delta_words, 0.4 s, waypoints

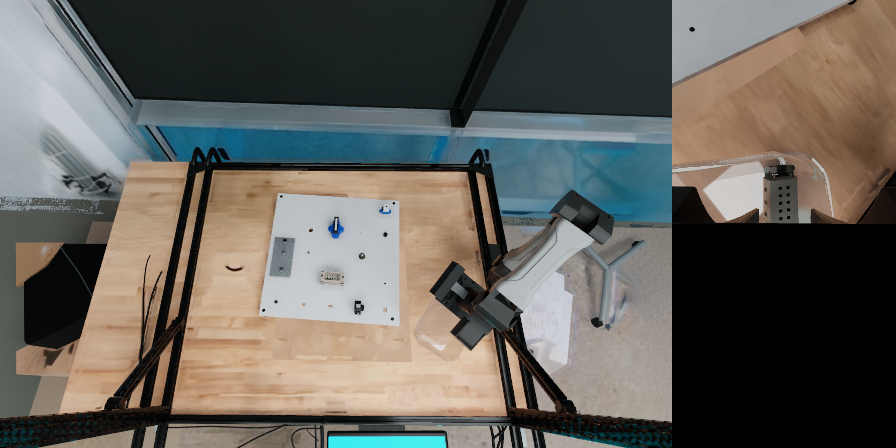R 334 970 231, -22 83 51, 62 -29 73, 44. Camera 1032, 0 91 42, 100 0 0

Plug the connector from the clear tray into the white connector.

R right 3 down 28 away 5 ccw 1 open 1
